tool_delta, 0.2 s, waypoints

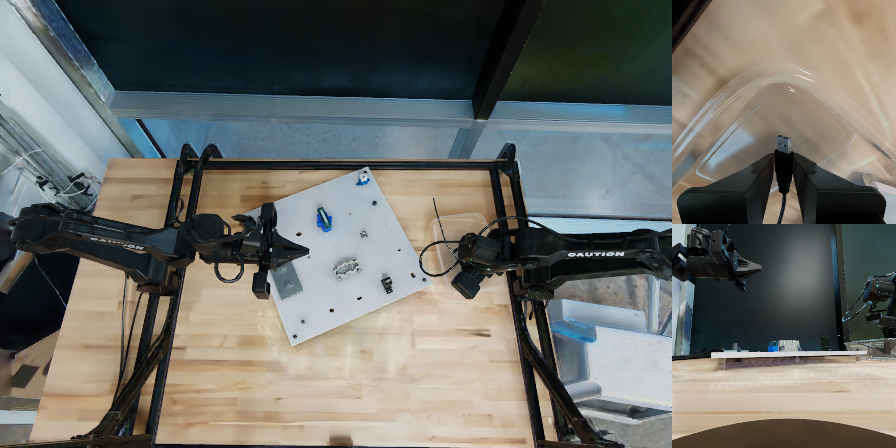R 326 1009 345, -24 95 20, -66 0 -75, 16. Camera 1038, -1 91 42, 100 1 0

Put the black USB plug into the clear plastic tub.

R502501506500502500484
